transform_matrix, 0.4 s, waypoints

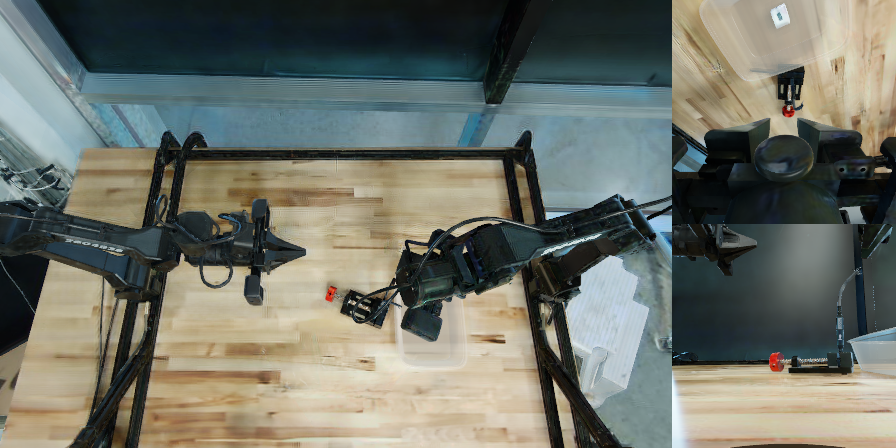R 328 61 218, 30 -12 -95, 36 93 0, 31. Camera 468 296 1031, 1 -41 -91, -100 -1 -1
matrix: -0.883 0.360 0.302 0.328 0.341 0.933 -0.116 0.061 -0.323 0.001 -0.946 0.218; gripper: 0.031

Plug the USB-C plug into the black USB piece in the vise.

done
